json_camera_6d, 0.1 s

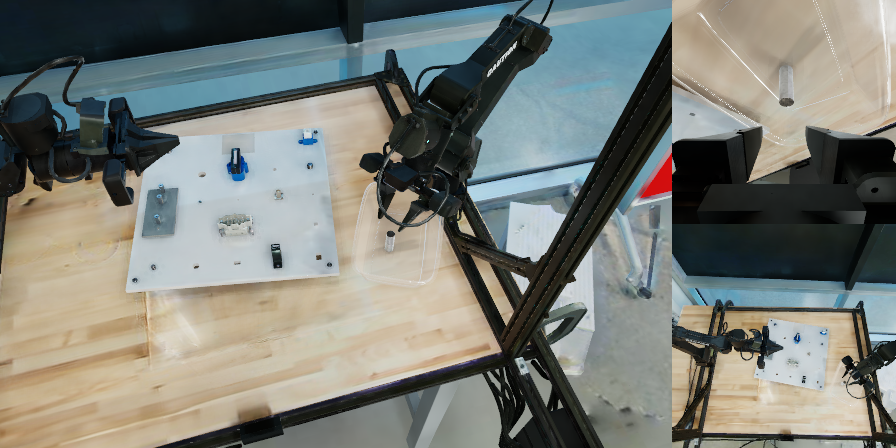R 102 -8 999, -37 84 39, 76 52 -39, 41. Camera 892, 0 -59 -80
{"arm": {"position": [0.102, -0.008, 0.999], "rotation": [0.528, -0.154, 0.835, 0.763, 0.517, -0.387], "gripper": 0.041}}

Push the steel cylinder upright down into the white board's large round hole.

{"arm": {"position": [0.106, -0.008, 0.999], "rotation": [0.521, -0.152, 0.840, 0.767, 0.514, -0.383], "gripper": 0.040}}
